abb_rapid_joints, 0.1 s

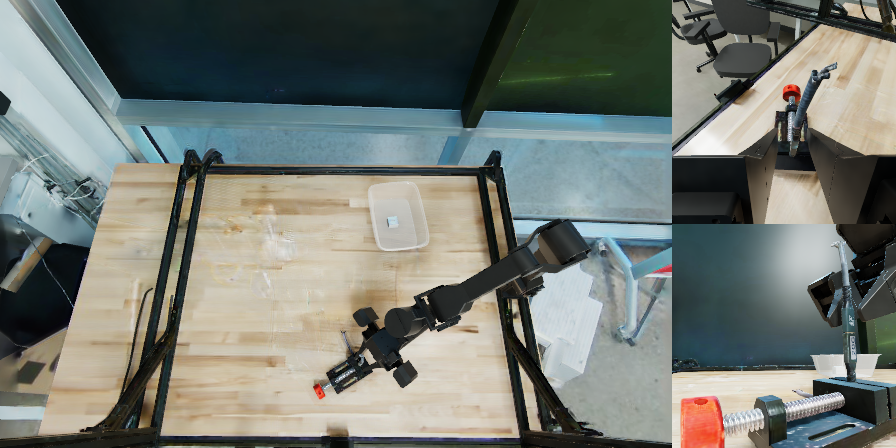R joints 23 100 50 12 -9 -6, 408 204 93, 65 45 -61, 56 -83 -1, 27. Camera 473 306 1051, 0 -43 -90, -100 -1 1
MoveAbsJ [23.1,99.6,49.5,12.2,-9.2,-6.1], vmax, fine, tool0;
g_MoveTo 27.0;

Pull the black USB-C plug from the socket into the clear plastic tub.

MoveAbsJ [23.1,99.8,49.4,12.9,-9.0,-6.2], vmax, fine, tool0;
g_MoveTo 0.0;
